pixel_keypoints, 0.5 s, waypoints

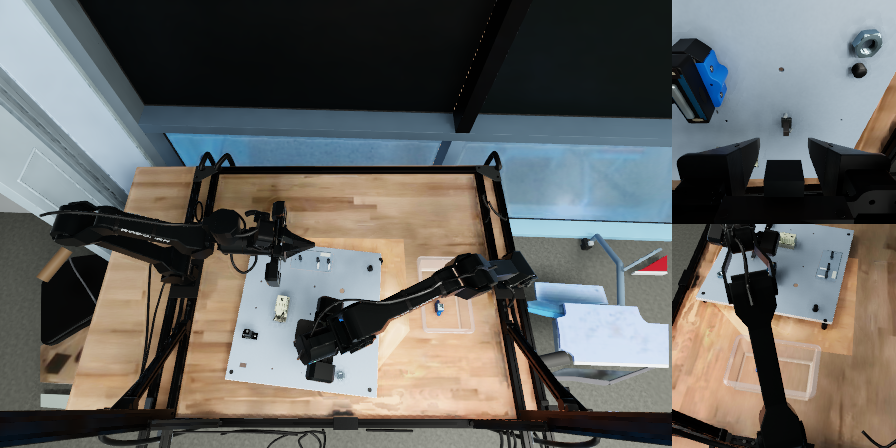R -55 287 920, -45 33 83, -14 89 -43, 48. Camera 1036, -1 -44 -90

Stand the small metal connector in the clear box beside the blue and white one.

R495669510476652510472698507
